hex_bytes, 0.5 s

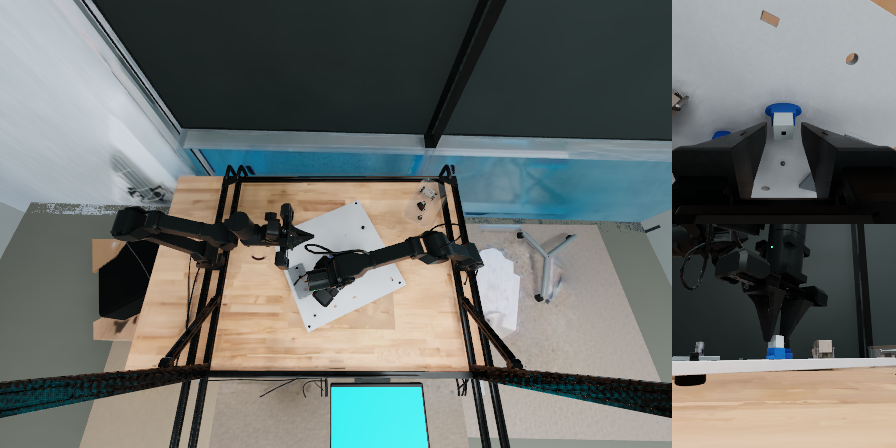R -7 959 218, -13 99 11, -66 0 -75, 30. Camera 1025, -1 91 42, 100 1 0

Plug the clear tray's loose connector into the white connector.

7B37636627E480B7F29D5
